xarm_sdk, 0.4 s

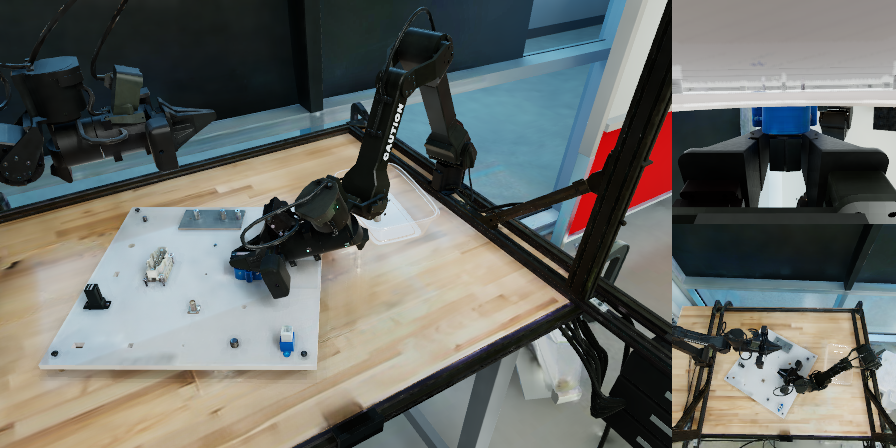R 494 62 66, 83 -46 -31, 49 87 1, 18. Camera 656 680 588, -39 -70 -59, -87 49 0
arm.set_servo_cartesian([493.8, 62.4, 65.7, 177.5, 72.0, 148.1])
arm.set_gripper_position(188)

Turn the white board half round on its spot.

arm.set_servo_cartesian([489.4, 47.9, 78.2, 177.1, 74.3, 164.8])
arm.set_gripper_position(0)
